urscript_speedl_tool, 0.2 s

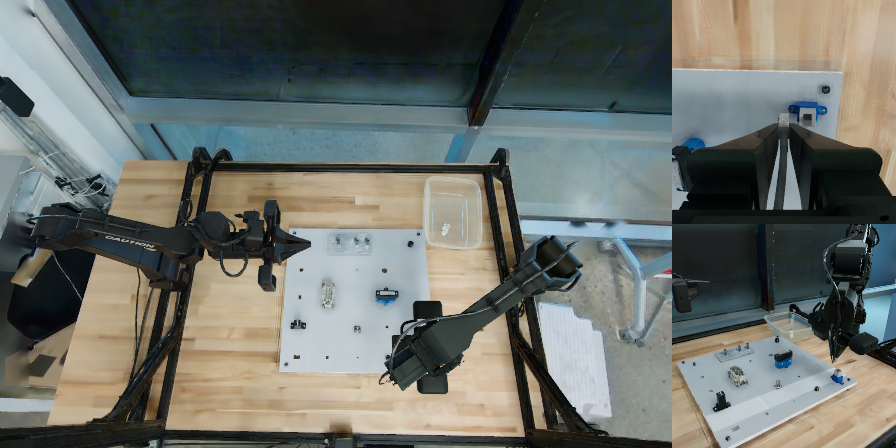R 198 932 128, 9 99 12, -1 13 -99, 8. Camera 1038, -1 90 43, 100 1 0

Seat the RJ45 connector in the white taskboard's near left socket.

speedl(in_tool([-0.010, 0.034, 0.002, 0.00, 0.00, 0.00]), a=5)
rq_move(255)
